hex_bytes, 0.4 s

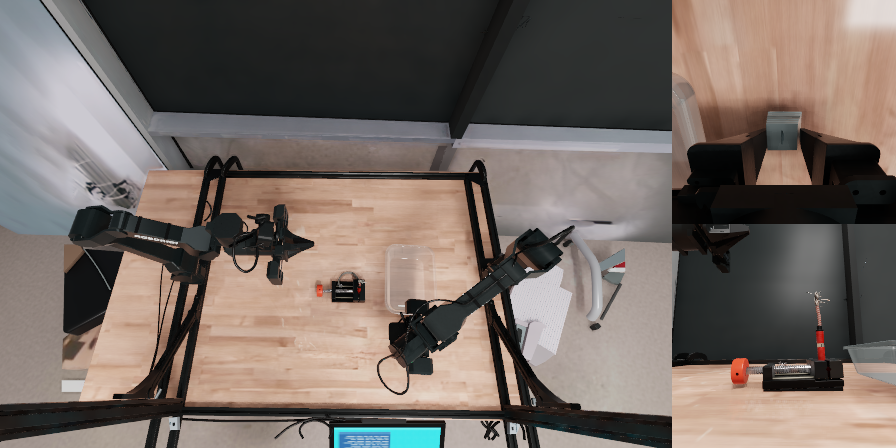R 211 1015 132, -8 100 0, -5 0 -100, 29. Camera 1046, 0 90 44, 100 0 0

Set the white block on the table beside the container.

80A80786E800800800FFF
